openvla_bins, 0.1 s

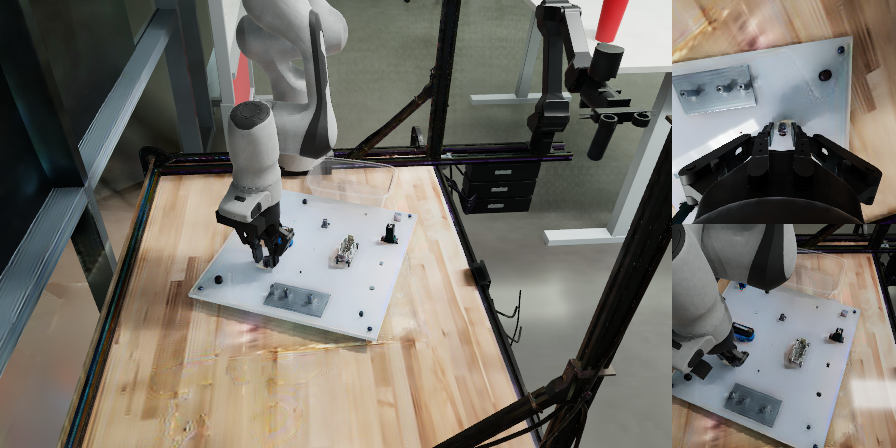R -144 67 1171, 0 78 63, -90 -28 34, 28. Camera 845, 0 -78 -63

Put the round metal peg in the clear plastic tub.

128 128 128 128 128 128 75
